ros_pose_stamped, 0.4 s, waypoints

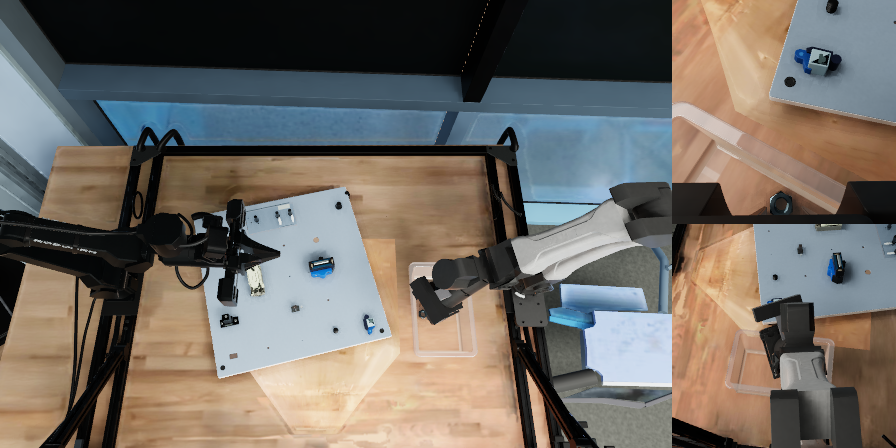R 225 61 15, 55 29 -79, 47 -88 1, 29. Camera 448 298 1073, -1 -39 -92, -100 0 1
pose: {position: {x: 0.2252, y: 0.0607, z: 0.0151}, orientation: {x: -0.917, y: -0.231, z: -0.317, w: 0.076}}
gripper: {position: 0.0289}

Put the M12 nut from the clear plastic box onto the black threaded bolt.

pose: {position: {x: 0.2260, y: 0.0639, z: 0.0140}, orientation: {x: -0.911, y: -0.242, z: -0.322, w: 0.086}}
gripper: {position: 0.0295}
